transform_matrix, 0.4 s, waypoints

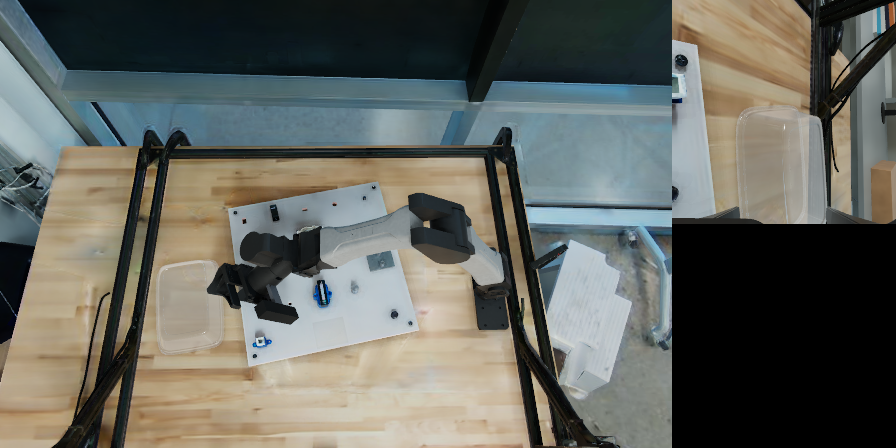R 598 25 90, 71 43 -56, 61 3 79, 74. Camera 381 306 1074, -2 -41 -91, -100 2 2
matrix: -0.357 0.610 0.707 0.598 0.901 0.025 0.434 0.025 0.247 0.792 -0.559 0.090; gripper: 0.074

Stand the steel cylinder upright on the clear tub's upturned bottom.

matrix: -0.364 0.595 0.717 0.596 0.900 0.027 0.434 0.025 0.239 0.803 -0.545 0.102
